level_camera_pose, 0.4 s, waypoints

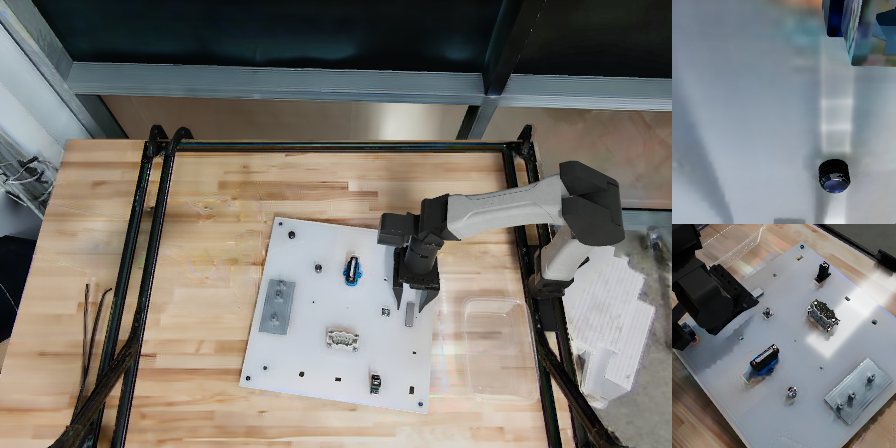R 158 979 254, -8 94 -34, 99 4 -13, 42. Camera 1040, 0 91 41, 100 0 0
R539745313492594466599504487042

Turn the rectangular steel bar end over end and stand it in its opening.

R540749313496594466599500487042
